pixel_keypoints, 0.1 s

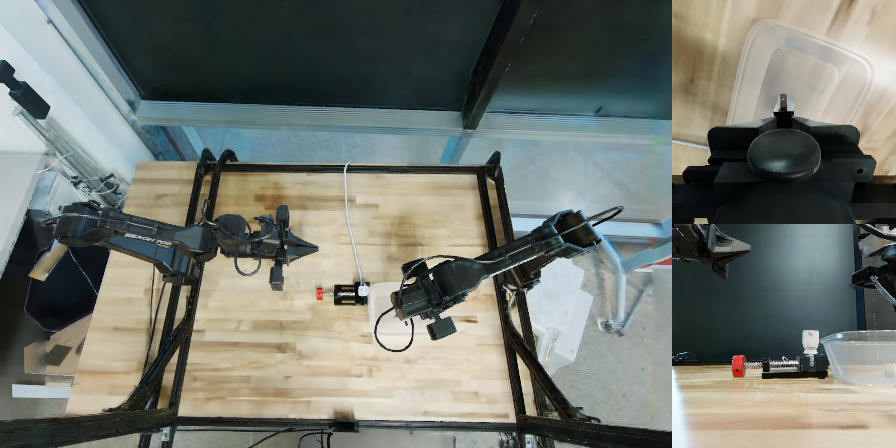R 214 199 932, -5 35 93, 35 88 -31, 13. Camera 1030, 0 -42 -91

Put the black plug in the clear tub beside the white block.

R596610505585614503589625507
